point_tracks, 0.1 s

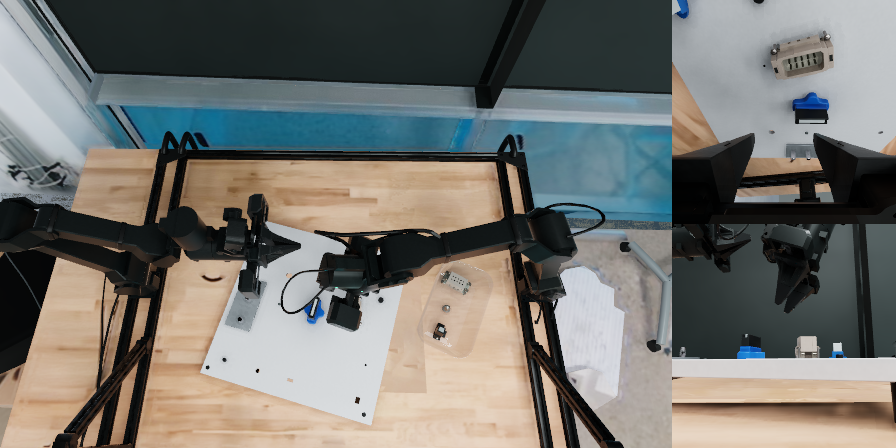R 7 133 926, -40 28 87, -26 88 -40, 58. Camera 1029, 0 -42 -91
0: (366.0, 277.5, 0.821)
1: (344.2, 270.2, 0.941)
2: (334.7, 304.8, 0.910)

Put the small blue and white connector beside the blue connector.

0: (391.4, 262.1, 0.829)
1: (369.3, 257.9, 0.951)
2: (361.0, 291.9, 0.920)
